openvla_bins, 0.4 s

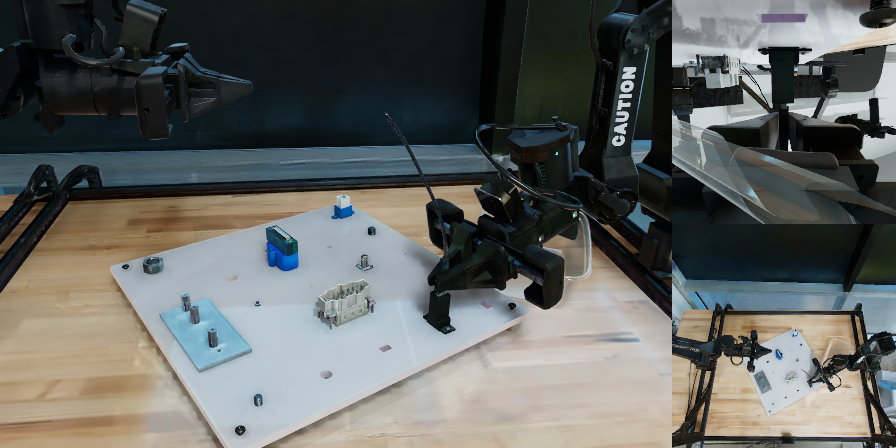R 113 61 645, -82 43 -38, 55 36 -75, 7. Camera 428, 0 -90 -44

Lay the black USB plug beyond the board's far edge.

128 126 127 128 118 123 0
